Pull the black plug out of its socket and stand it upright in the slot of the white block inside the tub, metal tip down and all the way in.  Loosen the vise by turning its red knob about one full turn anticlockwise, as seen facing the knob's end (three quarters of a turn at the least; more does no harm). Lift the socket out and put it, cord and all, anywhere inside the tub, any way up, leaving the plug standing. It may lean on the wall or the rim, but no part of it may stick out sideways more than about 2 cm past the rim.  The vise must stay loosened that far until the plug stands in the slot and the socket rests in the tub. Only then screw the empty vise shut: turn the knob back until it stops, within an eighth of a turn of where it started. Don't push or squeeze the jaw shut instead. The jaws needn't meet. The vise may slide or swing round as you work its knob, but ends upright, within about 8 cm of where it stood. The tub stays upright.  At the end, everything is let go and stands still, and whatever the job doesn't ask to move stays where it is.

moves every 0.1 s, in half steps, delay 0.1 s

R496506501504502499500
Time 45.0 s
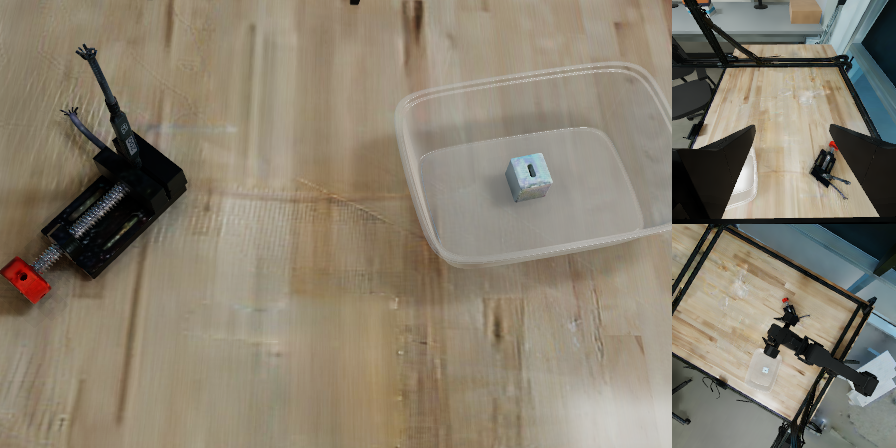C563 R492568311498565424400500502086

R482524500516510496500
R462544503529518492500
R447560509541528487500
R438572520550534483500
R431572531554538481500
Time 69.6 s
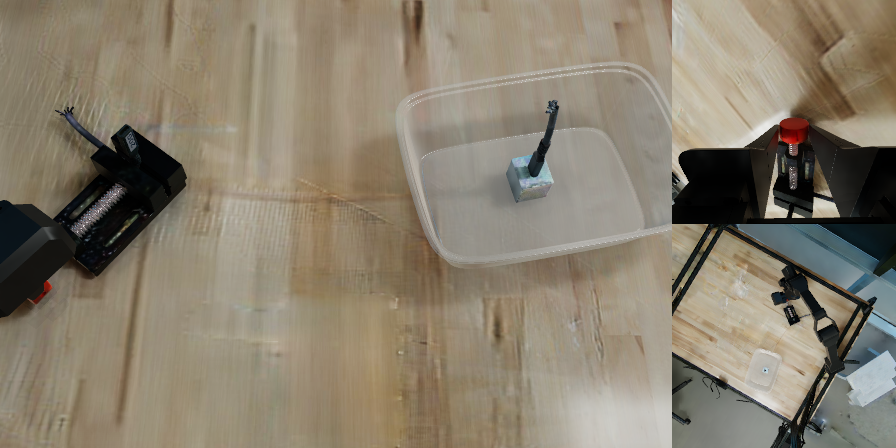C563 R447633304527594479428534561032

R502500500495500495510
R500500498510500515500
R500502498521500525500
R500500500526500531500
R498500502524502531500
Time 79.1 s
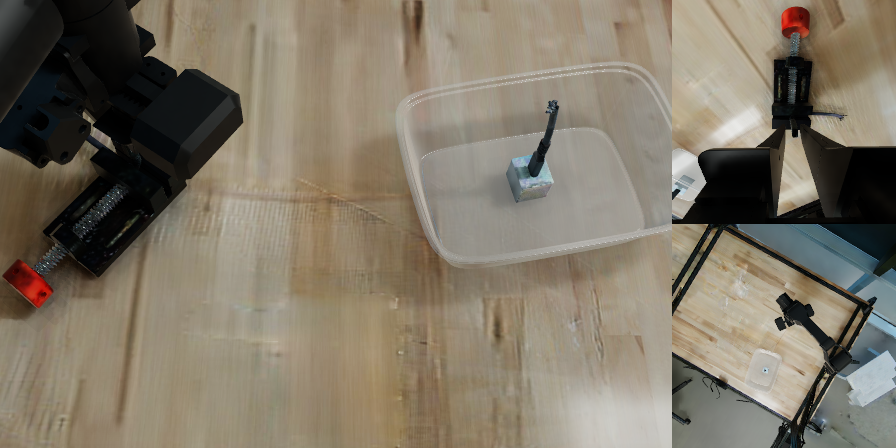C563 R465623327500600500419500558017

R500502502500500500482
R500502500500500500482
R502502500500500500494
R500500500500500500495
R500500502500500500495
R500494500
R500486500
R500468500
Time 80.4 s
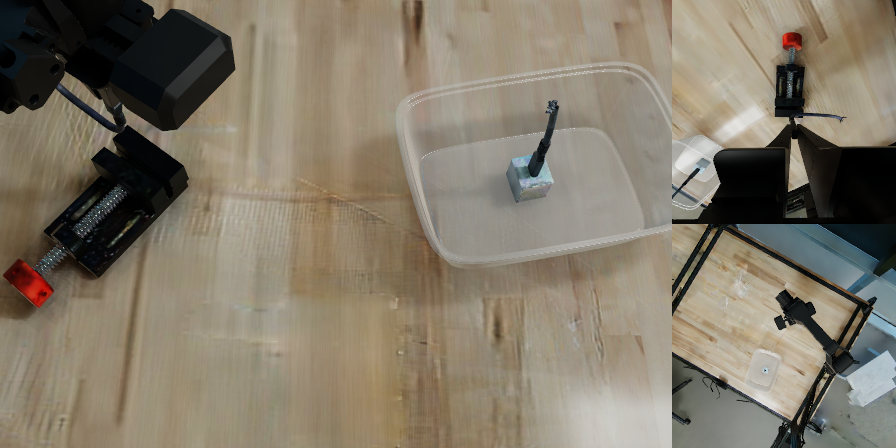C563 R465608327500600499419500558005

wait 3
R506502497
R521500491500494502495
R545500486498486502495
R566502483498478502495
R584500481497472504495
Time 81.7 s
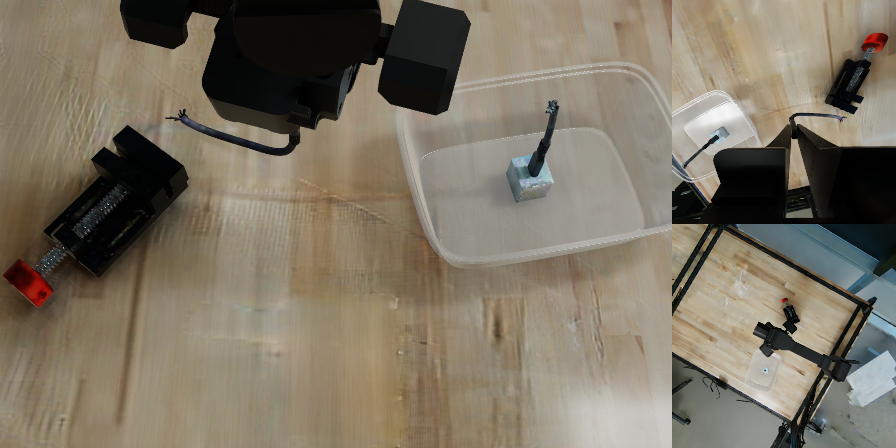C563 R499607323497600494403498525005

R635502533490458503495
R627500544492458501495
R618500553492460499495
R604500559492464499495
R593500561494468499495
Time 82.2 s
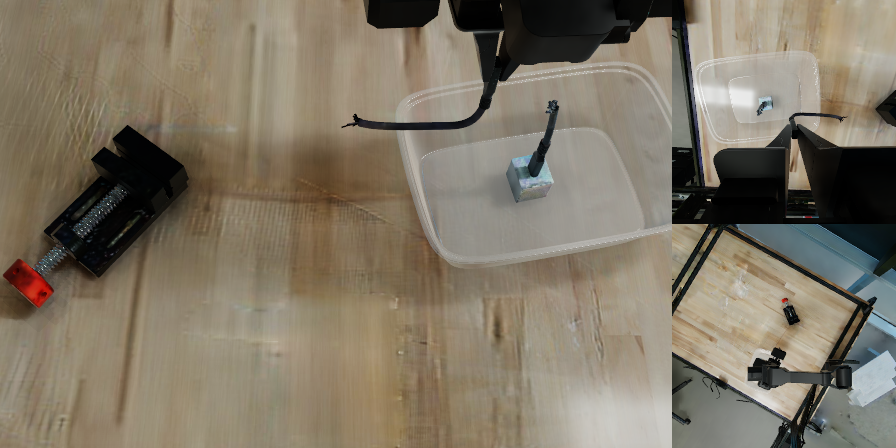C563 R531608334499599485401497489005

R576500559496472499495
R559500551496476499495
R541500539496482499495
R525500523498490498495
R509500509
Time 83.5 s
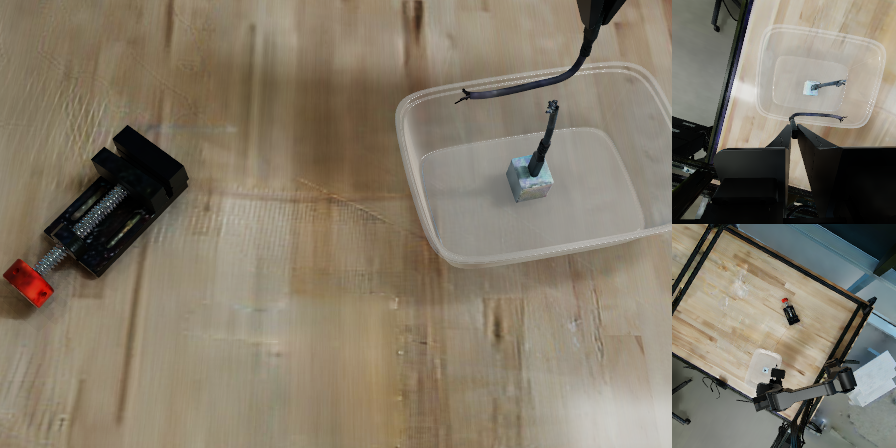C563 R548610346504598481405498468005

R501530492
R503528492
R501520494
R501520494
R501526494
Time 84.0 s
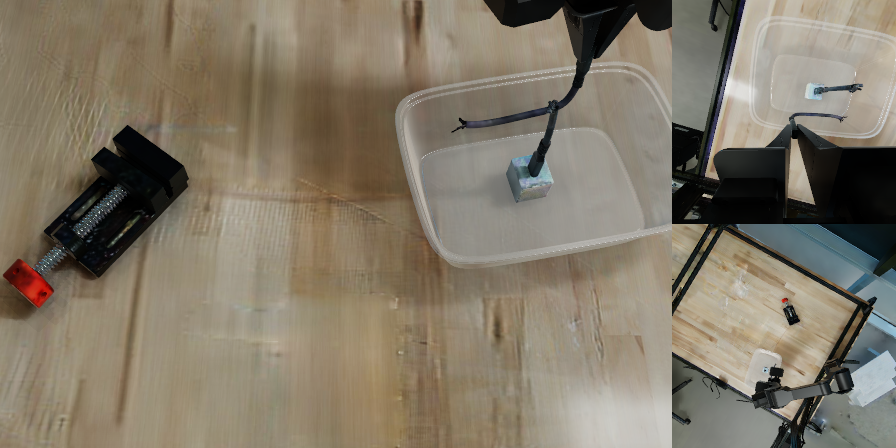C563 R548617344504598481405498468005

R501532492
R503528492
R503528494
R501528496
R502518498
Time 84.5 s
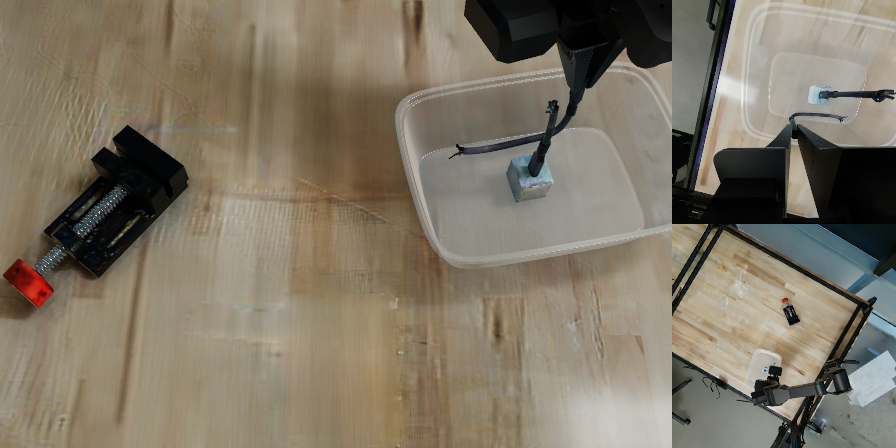C563 R549623342504598481405498468005

R500510500
R500502500500500500515
R500500500500500500515
R500502502500498500514
hold
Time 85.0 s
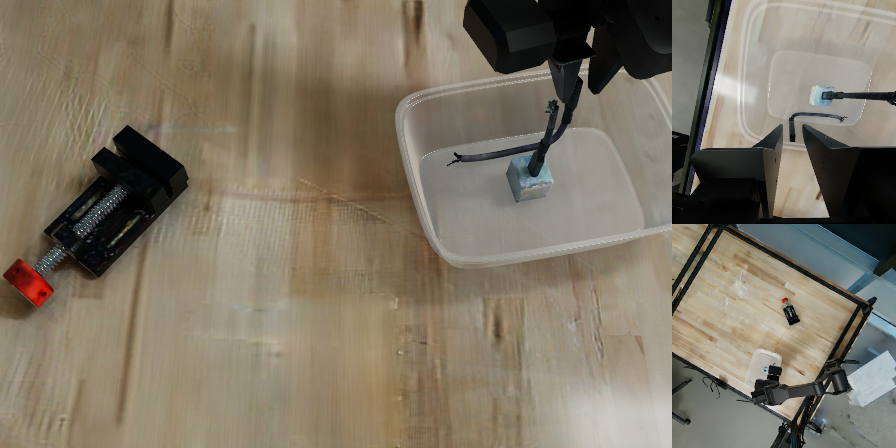C563 R549625342504598481405498468021

hold
hold
hold
R498490500
R496482502
R497456506500502502521
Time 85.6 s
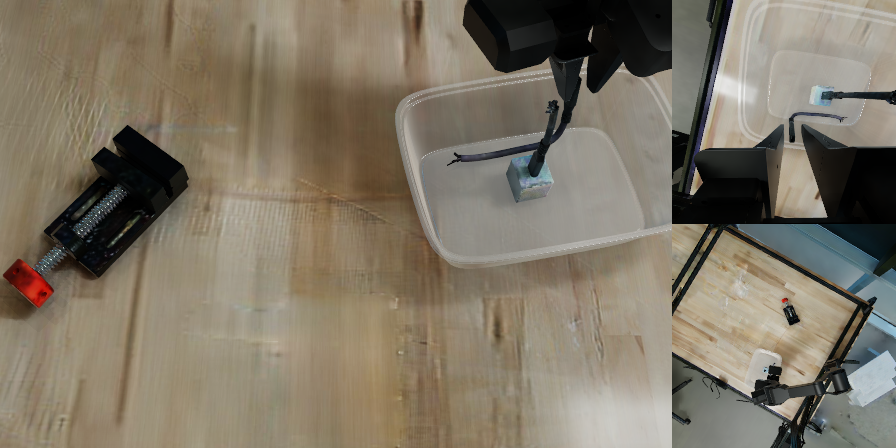C563 R549624342504598481405498468020

R499436508500502500521
R499414510500500500510
R497406508
R495400509
R495400509
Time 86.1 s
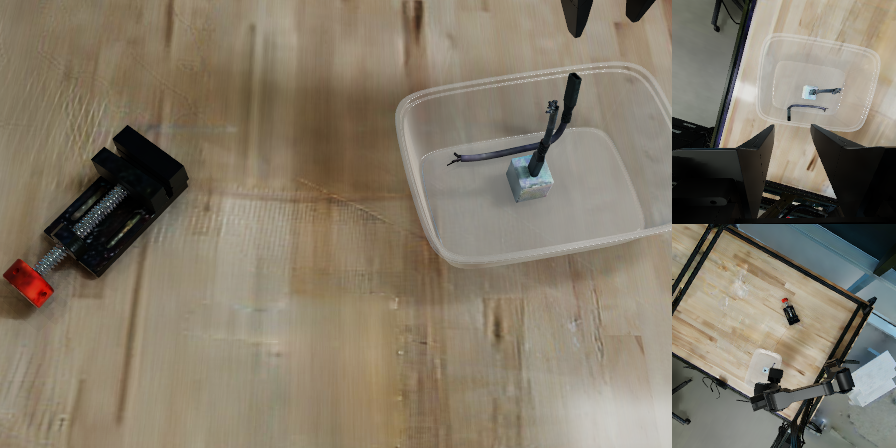C563 R549606344504598481406498467042

R497440506
R498480502
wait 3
R499502496
R492506483502504500500
R483512466506510497500
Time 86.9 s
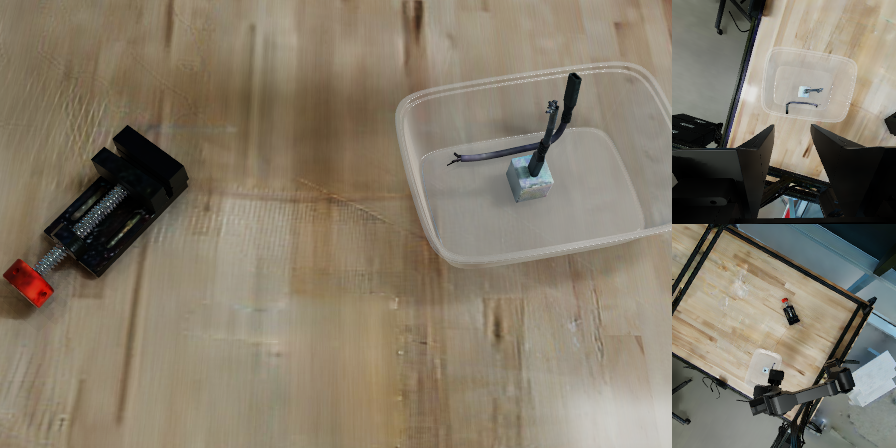C563 R548596344504598482405497468042

R471516449507516495500
R461518436509520495500
R448524424509524493500
R433528418511526491500
R418532412511528489500
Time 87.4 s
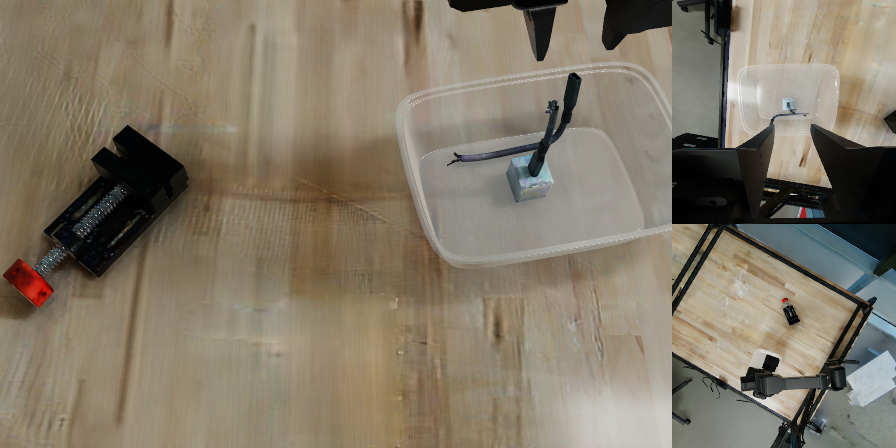C563 R538601329505599488401503485042

R402536410510532487500
R384538414510534485500
R371538420508534483500
R358540430506536483500
R347542443502536482500
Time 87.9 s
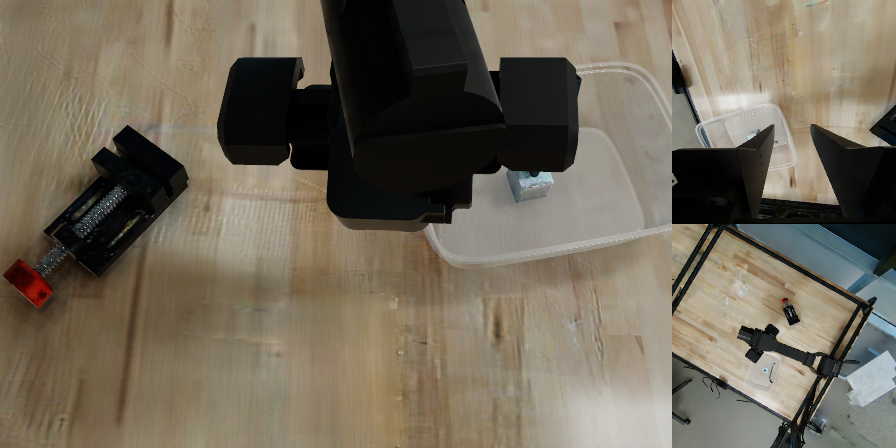C563 R509610309516599494403516515042

R343542456500536482500
R343540470498534482500
R349536485496532482500
R359534498494530485500
R370532507494528487500
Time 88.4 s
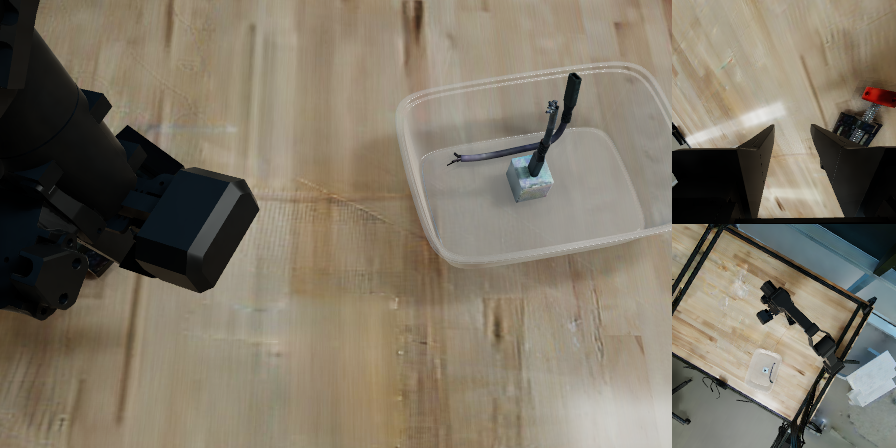C563 R471621301528595486416531544042

R387528513493524489500
R409520516493518493500
R433516513495512495500
R463508509498506496500
R486502502
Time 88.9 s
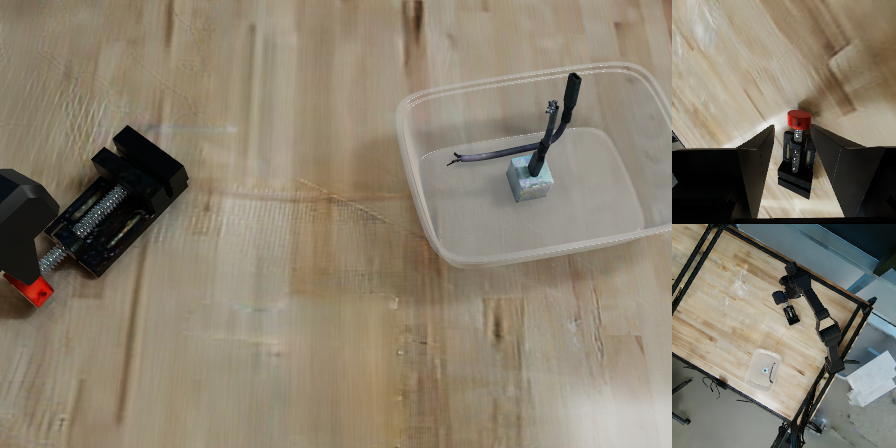C563 R447627304532592477427539556042

hold
hold
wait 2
R500506500
R502514502498500498500
R504520501
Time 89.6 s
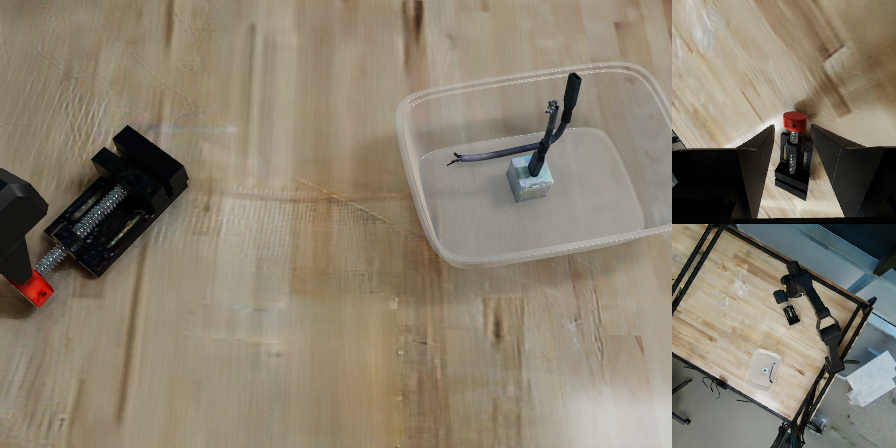C563 R447628305533591476427540556042

R506522499
R506516497
R506516497
R505516495
R504514498
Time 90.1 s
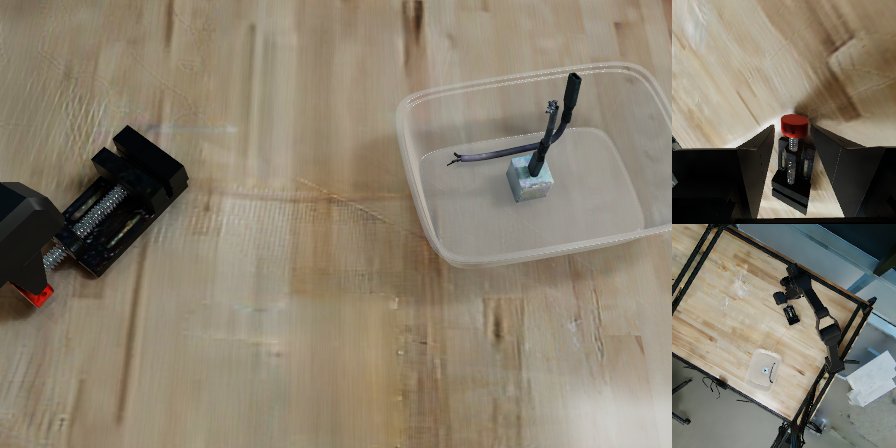C563 R448632304533591475427541555042

R502506500
R500502500
R502502500500502500485
R500502500500502500485
R500500502510500513495
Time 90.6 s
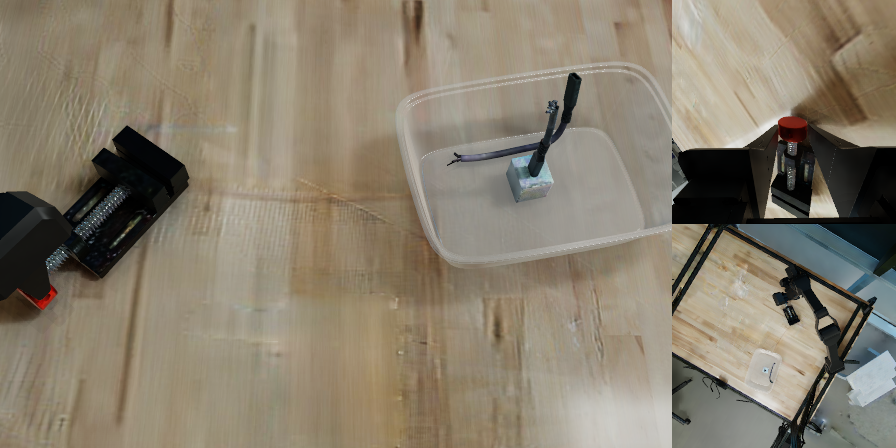C563 R448633304533591475428541556033

R500502502522500527495
R498500500527502535495
R496500502524502533505
R498502502524502533500
R498502502526502533500
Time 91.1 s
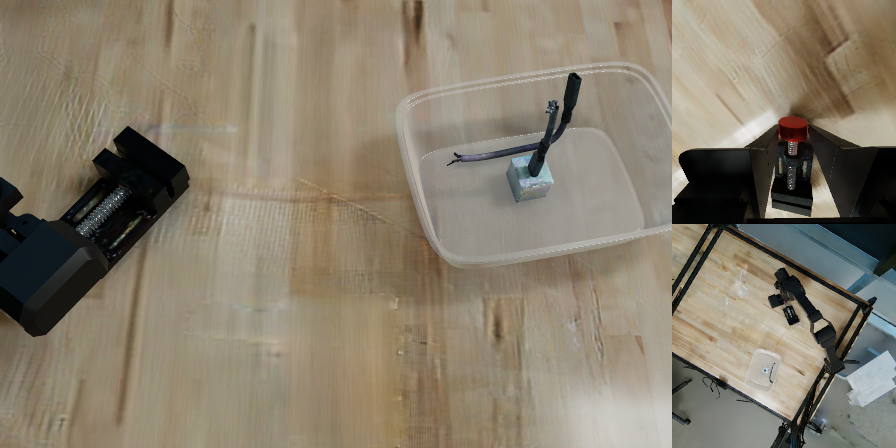C563 R448634304511599492421514560032

R498502502527500535500
R498502502524500533500
R498500500524502533500
R496502502527502535500
R498500500527500535500
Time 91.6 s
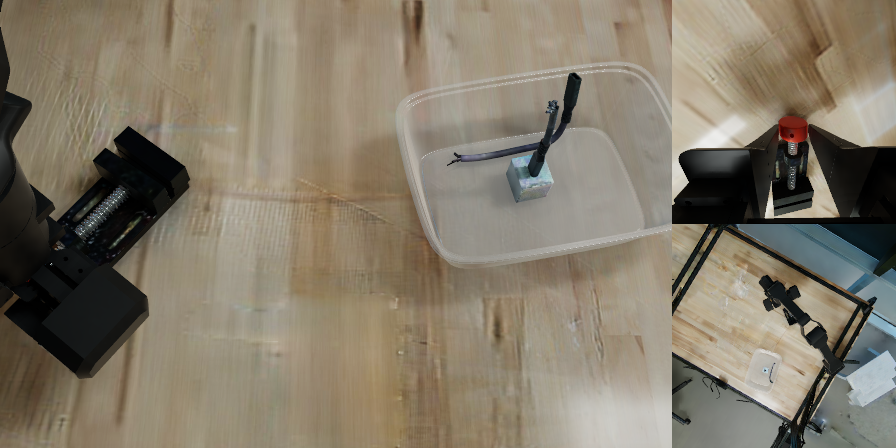C563 R448634304482597514423477559032

R498502502524500533500
R498500502514500518514
R498502502505502505510
R498502500490502485500
R500500498478500473500
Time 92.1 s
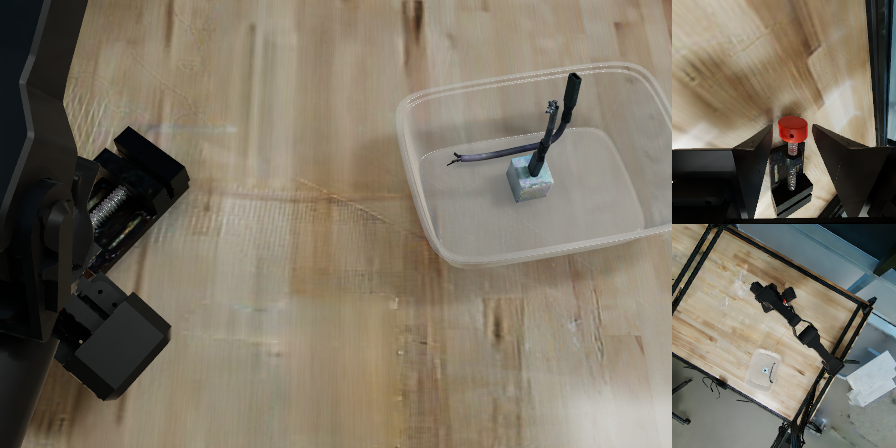C563 R448635304467591526428458556042

R500498500474498467500
R502498500474498467500
R502498500476498467500
R502500498476498467500
R502498498476498467500
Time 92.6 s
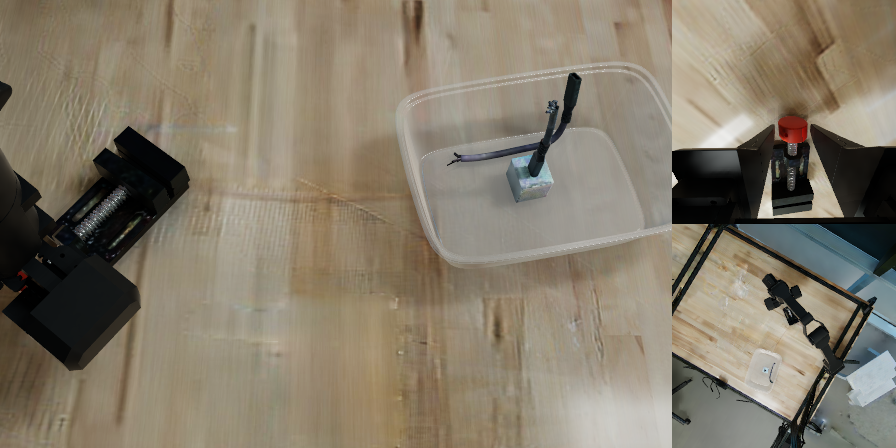C563 R448634304493600505421492561042

R502498498476498467500
R502500500475500465500
R502498500474500467500
R500498500474500467500
R502498500476498467500
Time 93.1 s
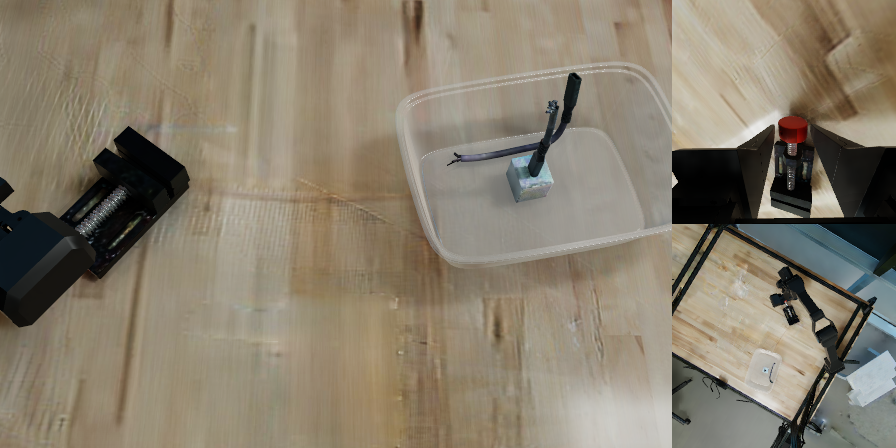C563 R448634304522596483425528559042

R500498500485498480486
R500500500497500494486
R502502500510500515495
R500502500520500528495
R500502500524500533495
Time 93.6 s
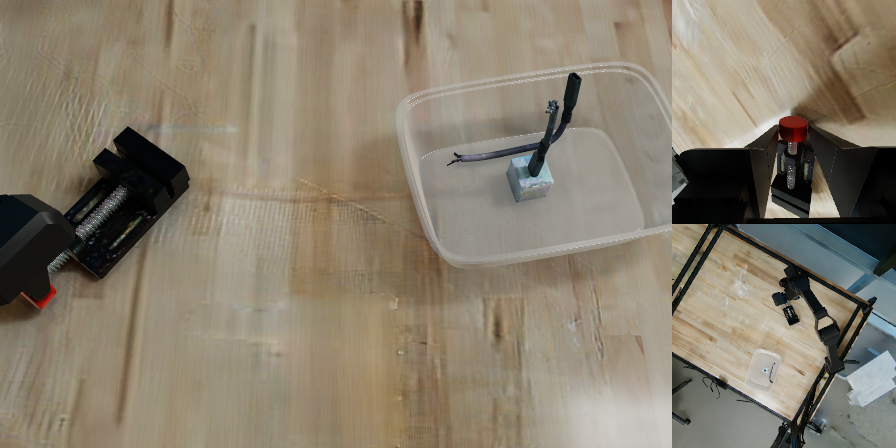C563 R448633304528594479426535557032

R498500500526500533505
R498502502526502533500
R498502502525502535500
R496502502525502535500
R496502502526502533500
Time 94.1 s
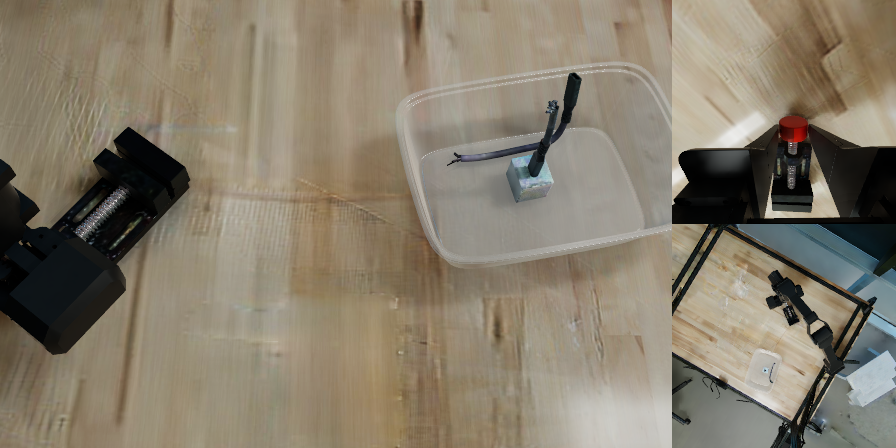C563 R448634304499600501421499561032

R498502502526502533500
R498502502524500533500
R496502502525500535500
R496502502525502535500
R498502502517502520514
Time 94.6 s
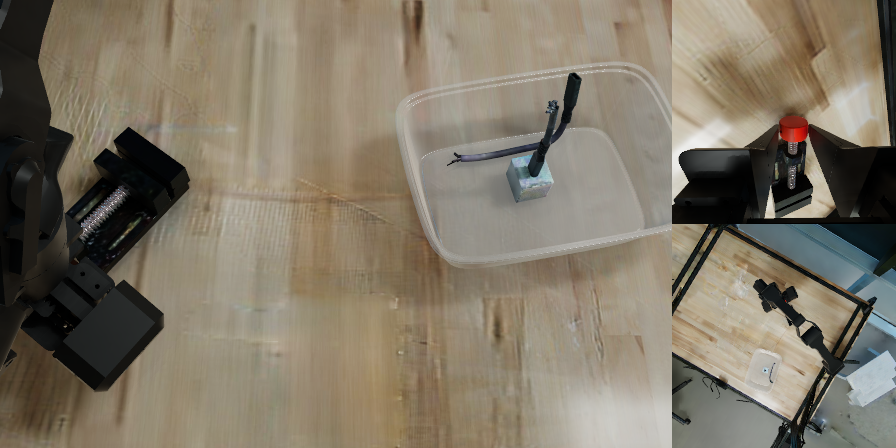C563 R448634304470593522426463556032

R498502502505500505510
R498500500490500485500
R500498498480498472500
R502500500475498465500
R502500500473498465500
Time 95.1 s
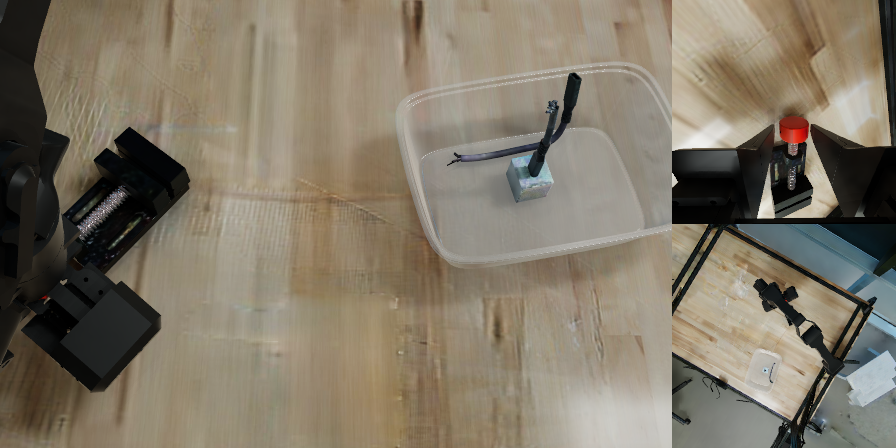C563 R448634304477595518424470558042

R502498500476500467500
R502498498476500467500
R500500500476498467500
R500498498474498467500
R502498500474500467500
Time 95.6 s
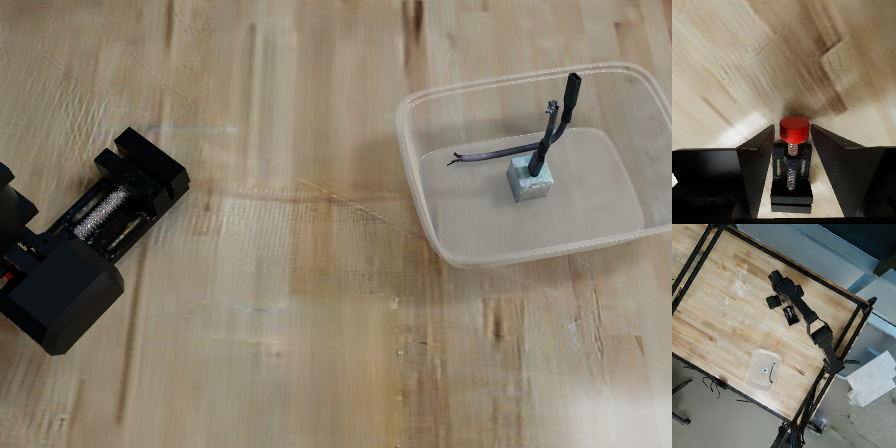C563 R448634304505600497421506561042

R502498500476500467500
R502498498476498467500
R502498498474498467500
R500500500485498480485
R500500502495500495485
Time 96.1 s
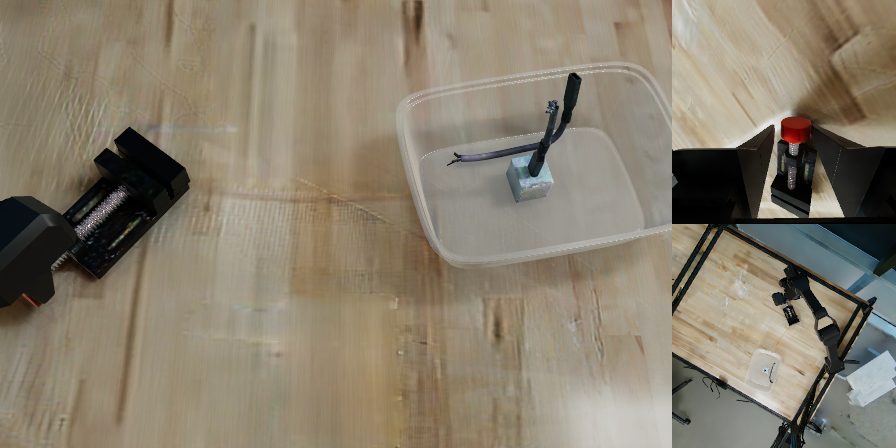C563 R448634304532591476428540556037

R500500500510500515495
R500502500522500527495
R498500500527500535495
R498502502525502535505
R500502500524502533500
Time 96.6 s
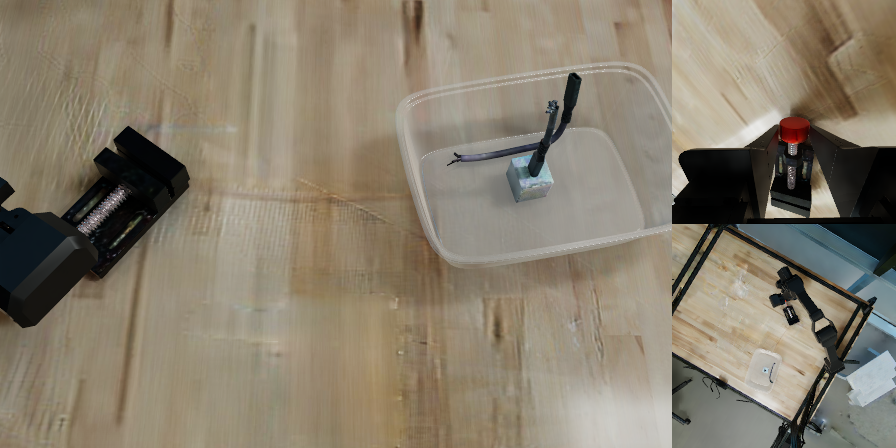C563 R448634304516598488422520559032

R498502502524502533500
R498502500524500533500
R498502502526502533500
R498502502526502533500
R496500502525502535500
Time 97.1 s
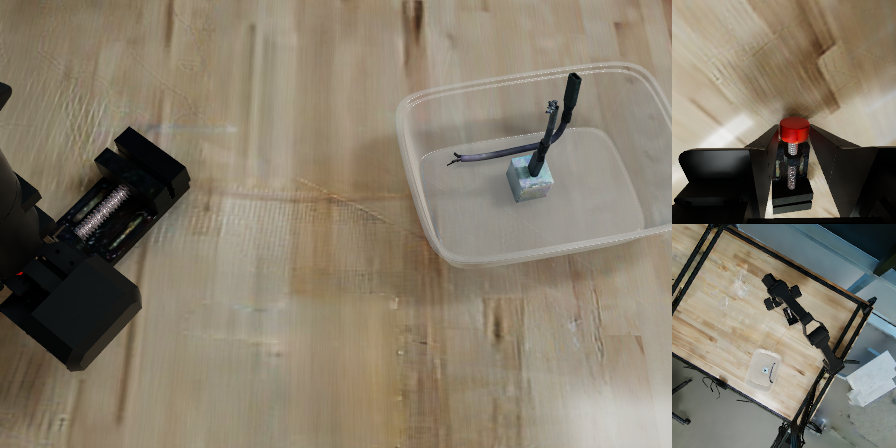C563 R448634304488599510422484560032

R496500501525500535500
R498500502524500533500
R498500502514500518514
R498502502505502505510
hold
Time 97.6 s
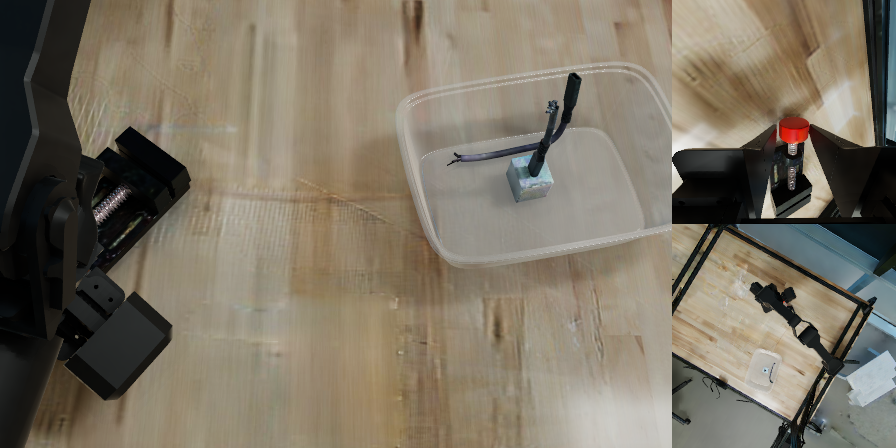C563 R448634304465590526429456555041

hold
hold
hold
hold
R500500500490498487500
R502498500480498472500
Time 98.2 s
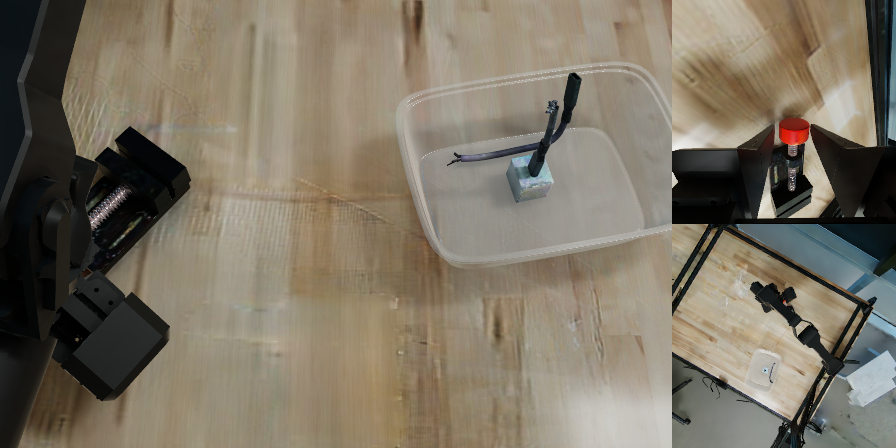C563 R448635304466591526428458556042

R500498498473500465500
R502498498474500467500
R502498500476498467500
R502498498476498467500
R502498500476498467500
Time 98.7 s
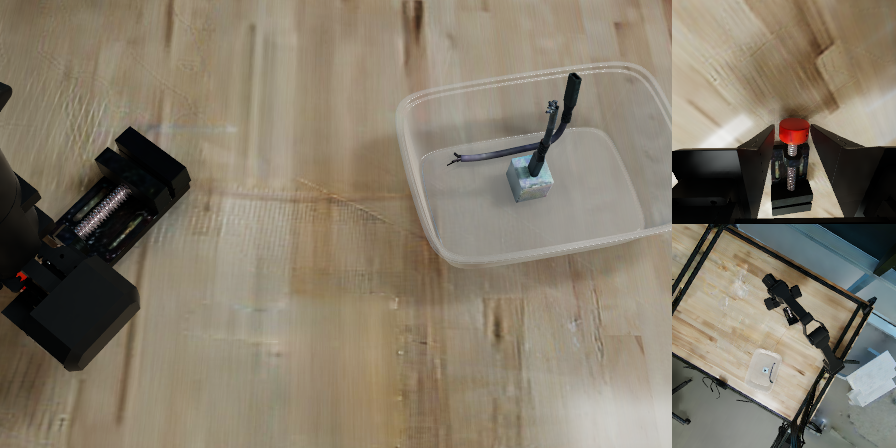C563 R448634304493600505421491561042

R502500500476500467500
R502500500476498467500
R502498498473498465500
R502498500473500465500
R502498500476500467500
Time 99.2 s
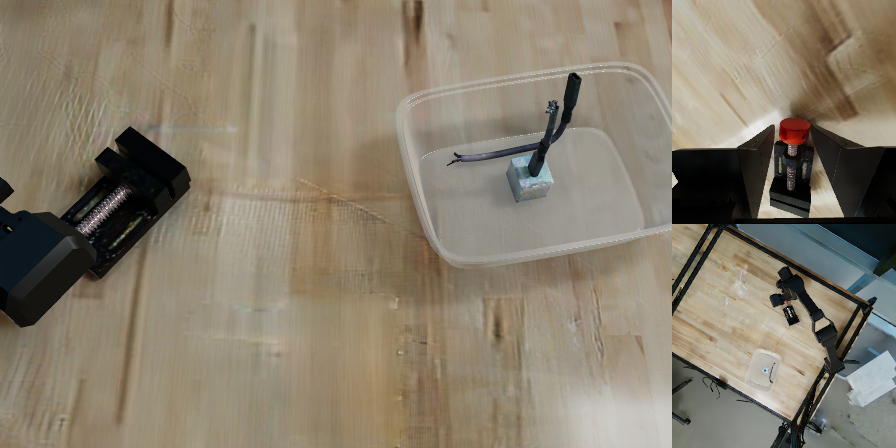C563 R448634304523596483424528559042

R502498500486500482486
R502498500495498495486
R502502500512500515495
R500502500522500527495
R498502502525502535495
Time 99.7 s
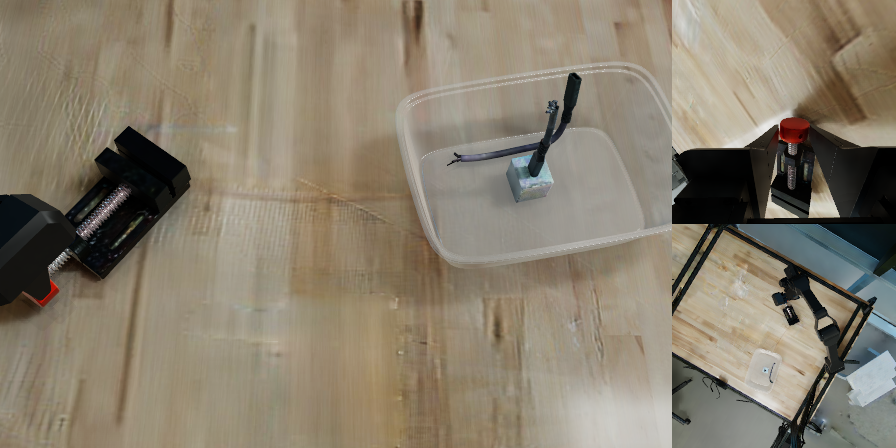C563 R449633304528594479426535557032

R498502502524502533505
R498504502526502533500
R498502502526502533500
R496502502524502533500
R496502502524500533500
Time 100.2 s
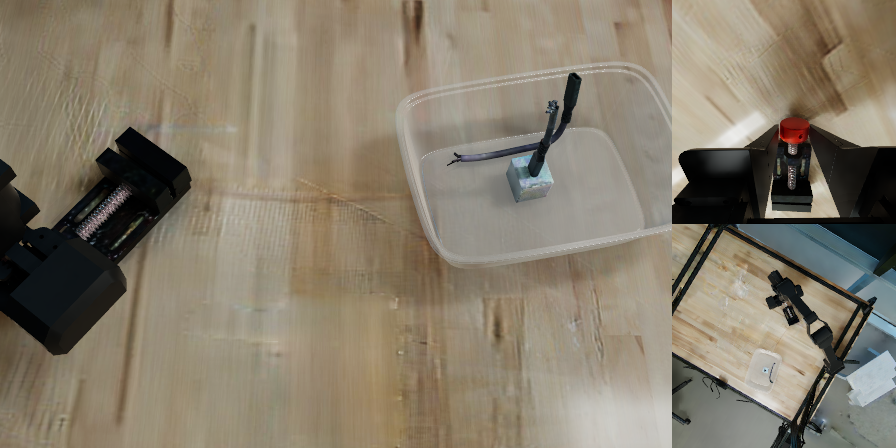C563 R449634304499600500421499561032

R498502502527500535500
R498502502527502535500
R498502502527502535500
R496504502524502533500
R497502504514502518514
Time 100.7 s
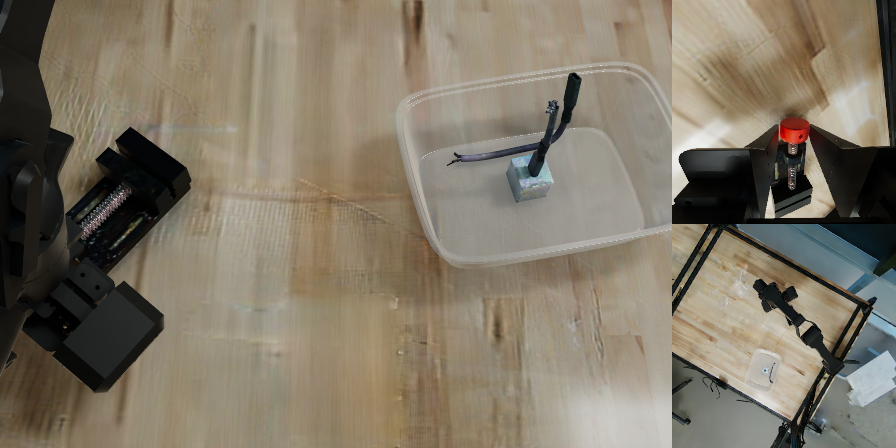C563 R448634304470593522426463556032

R499502504505500505510
R498502500490500485500
R500500500480500472500
R502498498474500467500
R502500500474498467500
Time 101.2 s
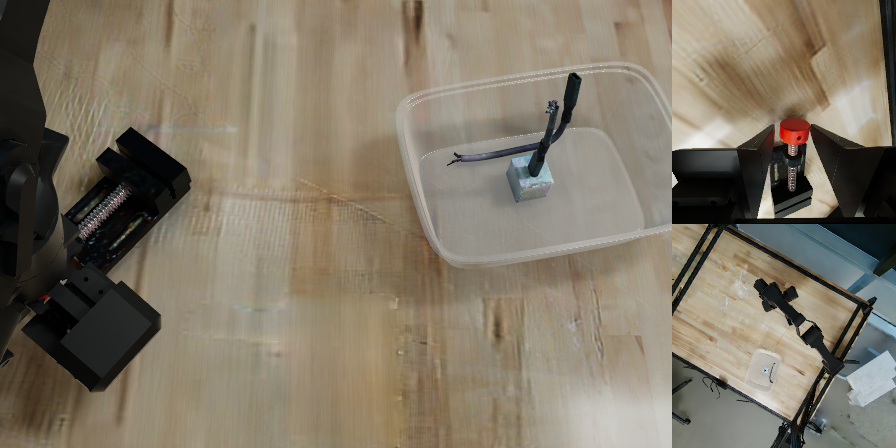C563 R448634304477596518425470559042

R502500500476498467500
R502498500476498467500
R502498498476498467500
R504500498475498465500
R502500500475500465500
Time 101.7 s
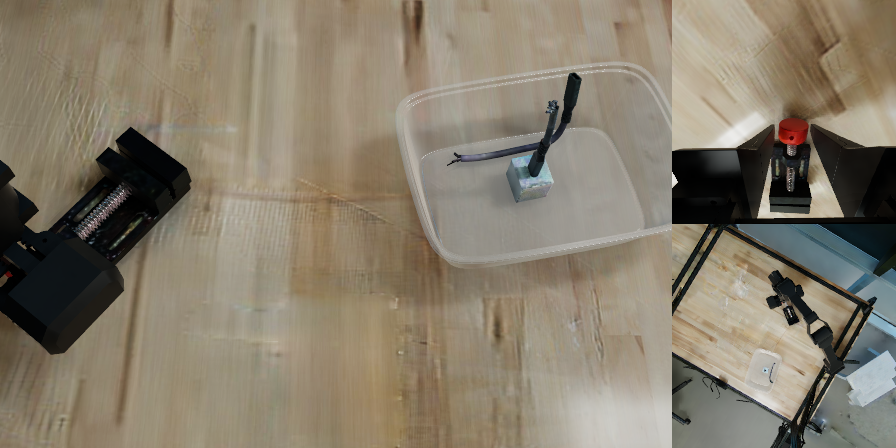C563 R448634304505600497421506561042

R502498502476500467500
R500496500474498467500
R500498500474498467500
R502498500485500480485
R502500500497500494485
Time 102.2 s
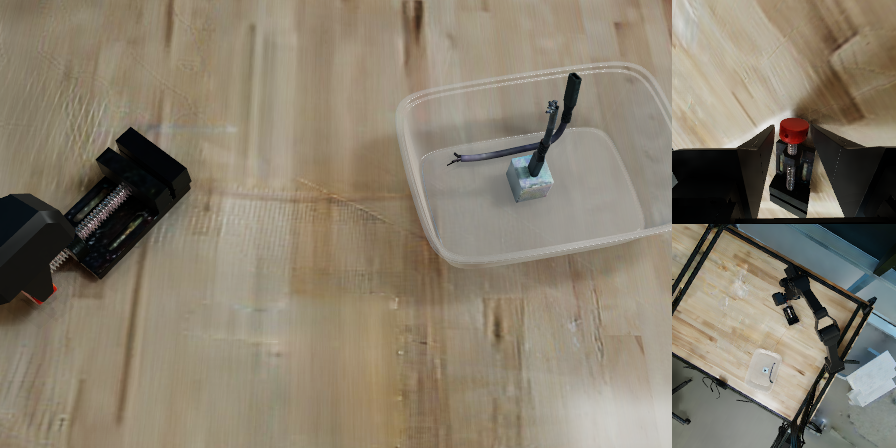C563 R448633304532591476428540556037

R502500498512500515494
R500502500520500528495
R500502500525502535495
R499502504524502533505
R498500502524502533500
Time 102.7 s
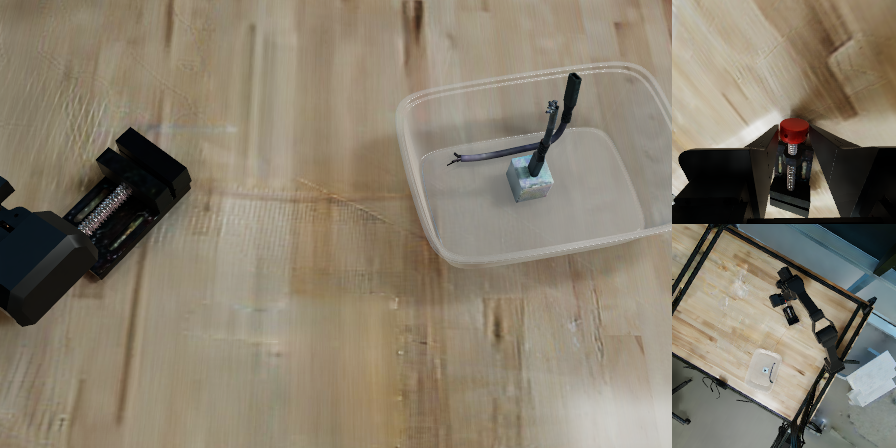C563 R448634304516598487422520559032

R498502502526502533500
R498502500526502533500
R498502502525502535500
R498504502524502533500
R498502502526500533500
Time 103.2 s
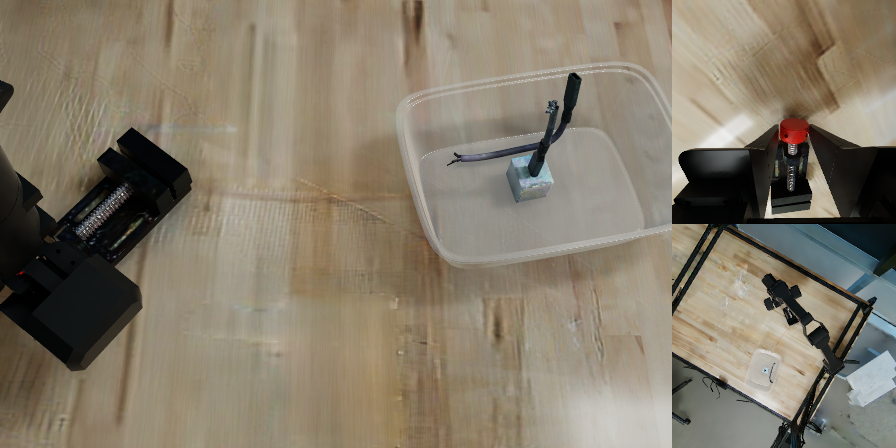C563 R448634304487599509422484560032

R498502500526500533500
R498502502524502533500
R498502502515502520514
R500502502505500505510
R498500500490500485500
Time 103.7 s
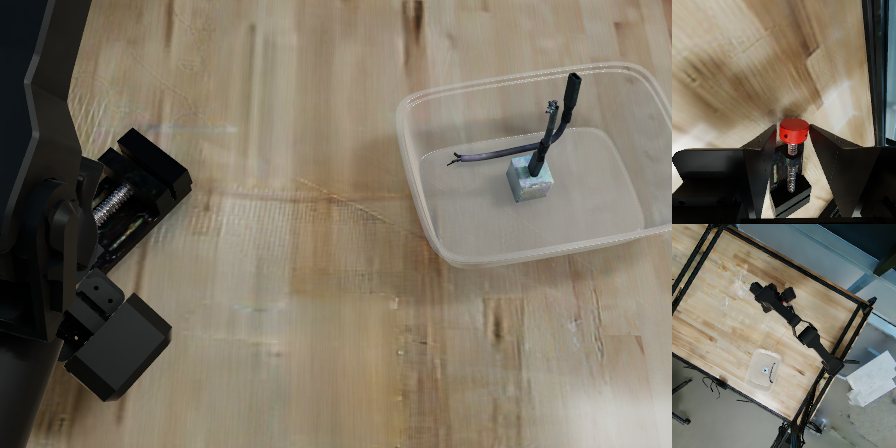C563 R448634304465590527429456555041

R500498498478500473500
R500498500474498467500
R502500500476498467500
R504500498476498467500
R502498500475500465500
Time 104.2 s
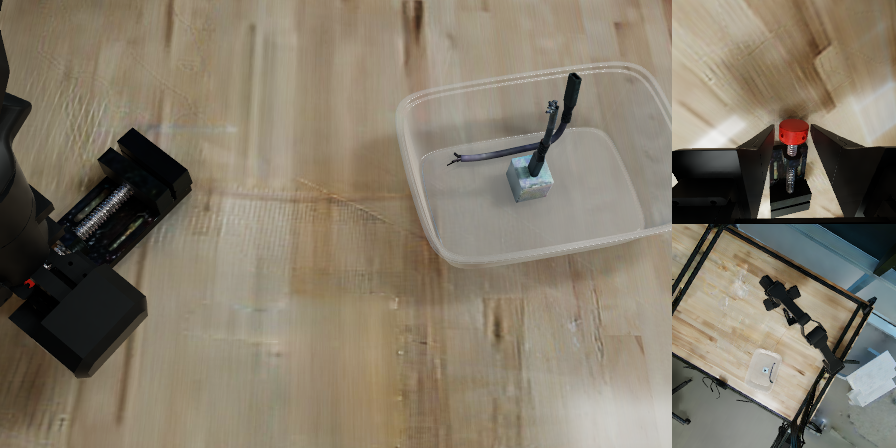C563 R448634304487599510422484560042

R502498500473498465500
R502498498474498467500
R502500500476498467500
R502498500476500467500
R502498500476500467500
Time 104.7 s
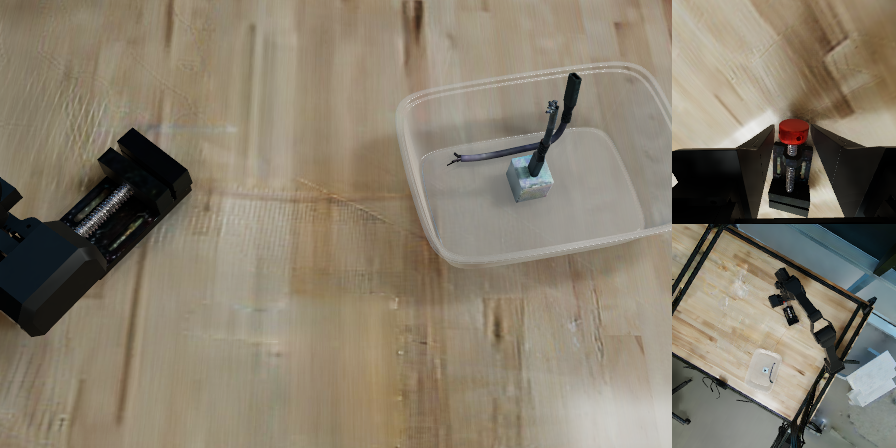C563 R448634304517598488423521560042

R502498500476500467500
R500498500485498480485
R502502502495498495485
R502498498508500513494
R500500500517502522495
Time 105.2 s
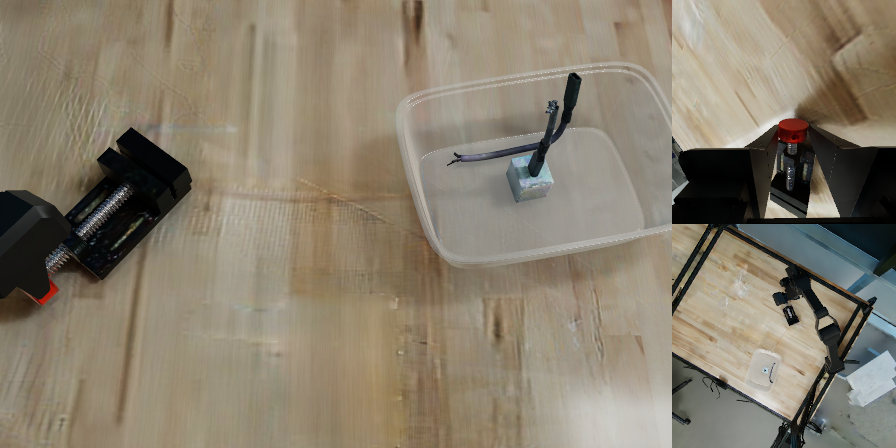C563 R448633304532591476427541555032

R498502502522502527495
R498504502522500527505
R498502502522500527500
R500502502522502527500
R498502502512502517500
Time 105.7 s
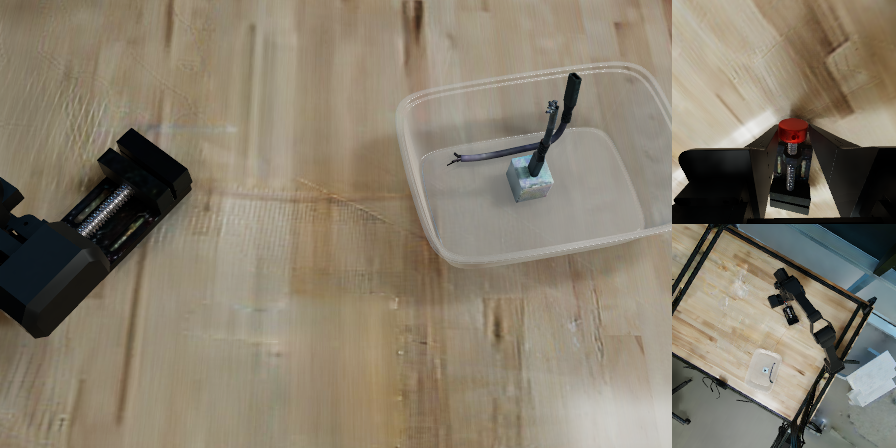C563 R448634304510599492421513560032

R498502502505500505500
hold
hold
hold
R500502500507502509500
R500502502512500517500
